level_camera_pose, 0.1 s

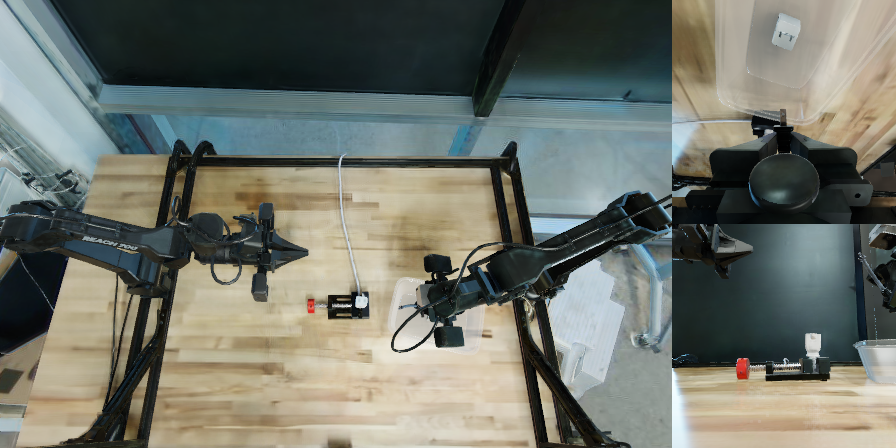R 189 913 227, -49 87 2, 6 5 -100, 13. Camera 1039, 0 91 42, 100 0 0
R547728307451587502506505400013

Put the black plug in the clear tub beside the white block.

R553730305467594502509505401000
